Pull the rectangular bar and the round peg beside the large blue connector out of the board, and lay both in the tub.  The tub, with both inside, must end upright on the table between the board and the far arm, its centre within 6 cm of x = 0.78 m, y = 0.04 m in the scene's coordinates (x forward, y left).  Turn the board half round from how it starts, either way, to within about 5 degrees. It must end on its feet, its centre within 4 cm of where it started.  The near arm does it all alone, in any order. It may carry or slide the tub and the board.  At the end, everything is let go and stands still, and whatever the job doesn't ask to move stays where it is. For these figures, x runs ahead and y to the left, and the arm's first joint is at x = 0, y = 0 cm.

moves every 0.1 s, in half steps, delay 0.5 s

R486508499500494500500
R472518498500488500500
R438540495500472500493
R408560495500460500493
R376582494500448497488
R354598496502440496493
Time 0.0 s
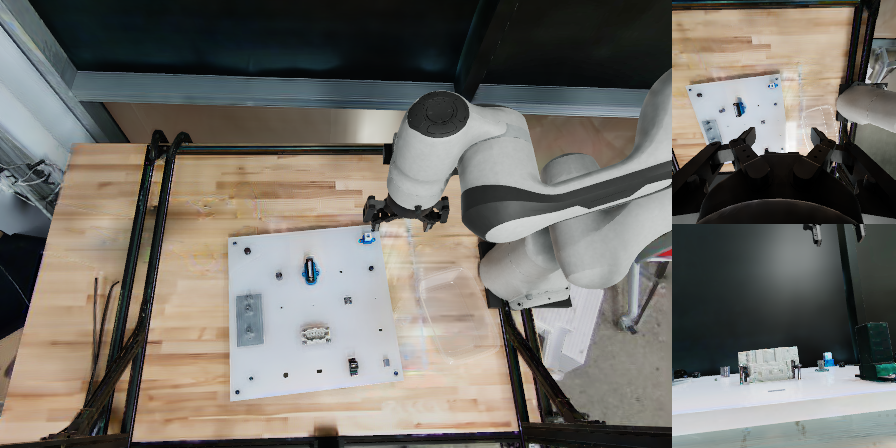C566 R538691333503600499600497499085e653603334

R339606497503436495488
R331612497503434495493
R329614497503432495488
R326614497505432496493
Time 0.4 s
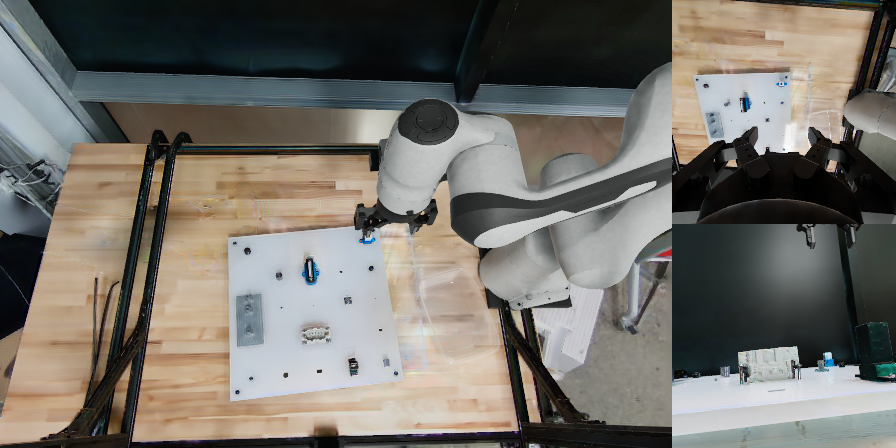C566 R530696331500600499599500515076e644600335

R327614496503430497488
R328616493502430496493
R349622493500434497489
R367626493499438498494
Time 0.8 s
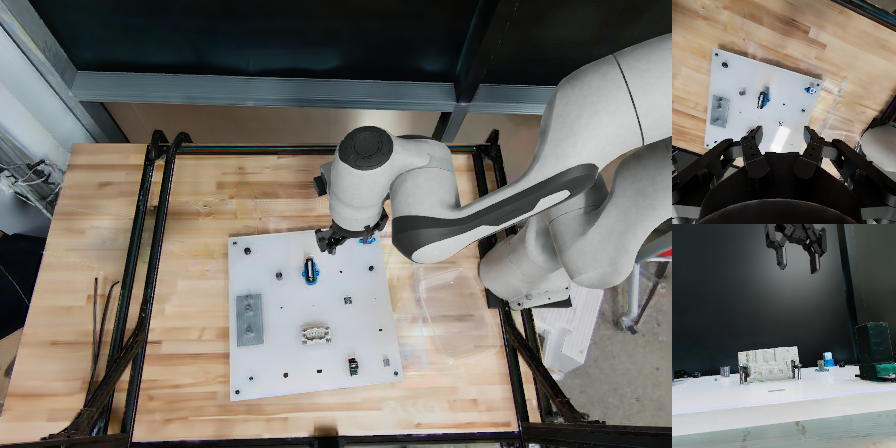C566 R509709330499600499589501546062e618597335

R407614493499450498493
R438596495499462498500
R462562496497476500500
R475534498497486500500
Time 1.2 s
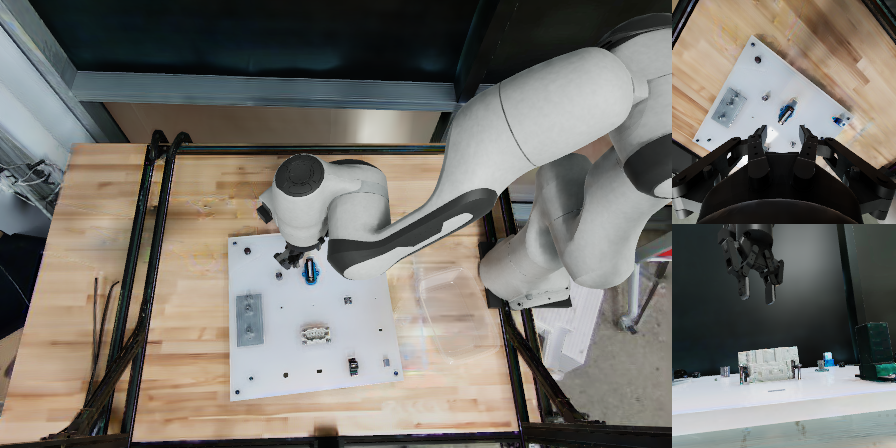C566 R487723329500600501568500573049e591601332

R482514500497494500500
R484506500
R489506499
R492510499
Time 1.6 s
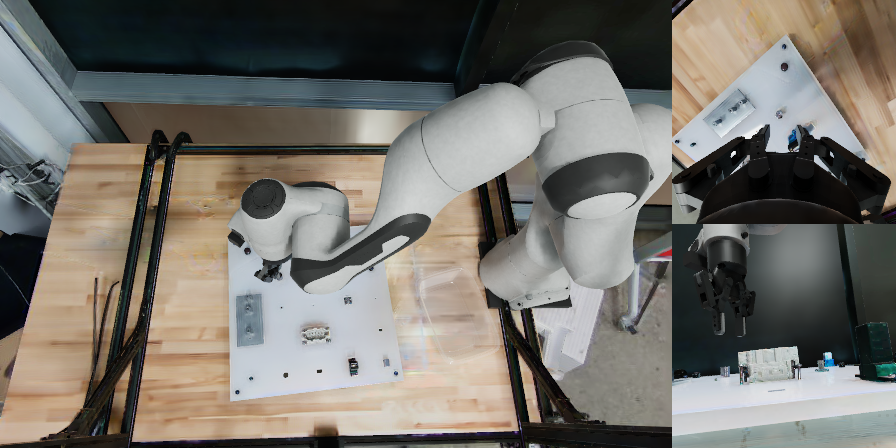C566 R478738328500600502551498586042e576607330

R494510500
R496510501
R497508500
R497504500
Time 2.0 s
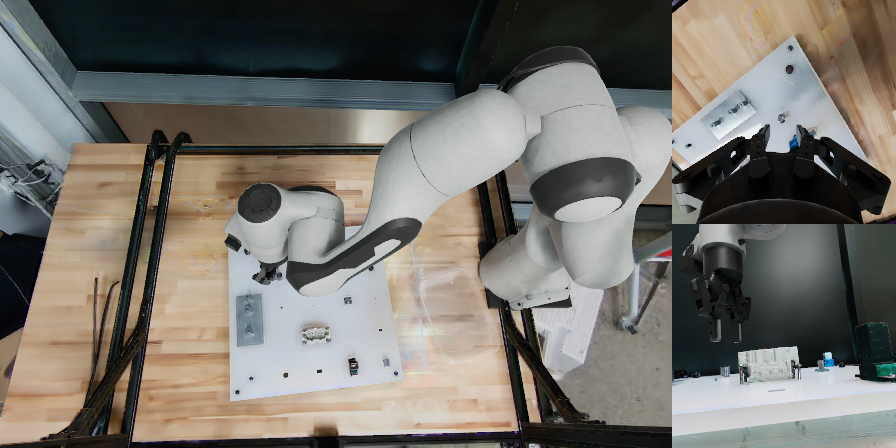C566 R476738328500600501549499587042e573609330

hold
hold
R502496499
R503496500
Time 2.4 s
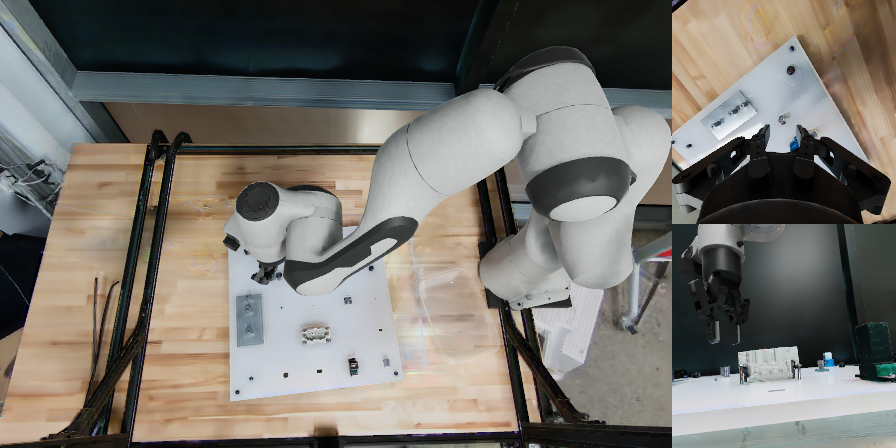C566 R476740329500600500548499588042e573610330

R503498500
R503498500
R503498500
R503498500
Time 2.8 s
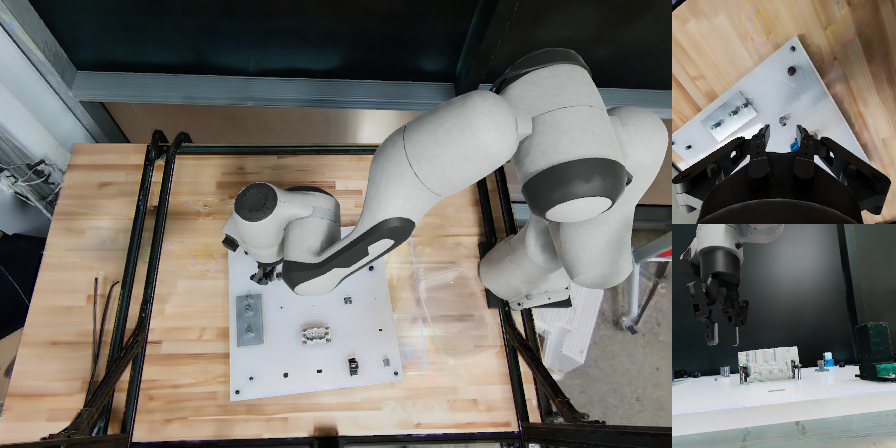C566 R475740328500600500548500588042e571610330

R503498500
R504512499
R504528499
R504548499
R503566497
R499570498
R497566500
R496548498
R494532500
R492518499498500504486
R492510499498500504486
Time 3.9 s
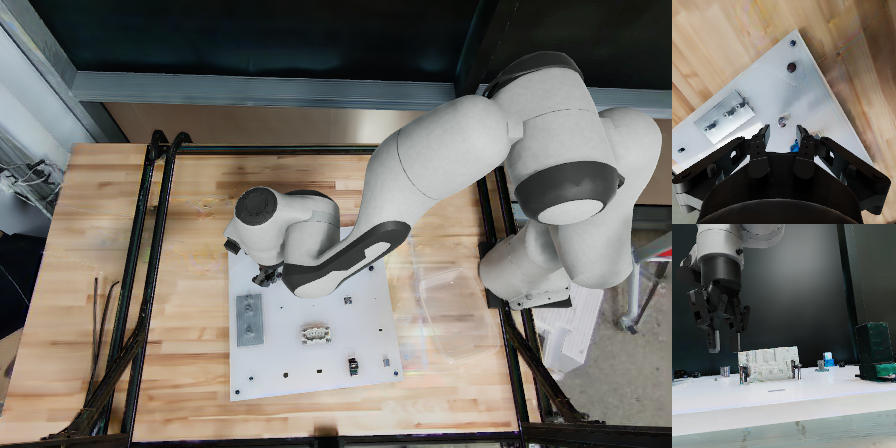C566 R476746328502600500548499588042e569612330

R492506499498500504489
R493506501
R493506501
R493506501
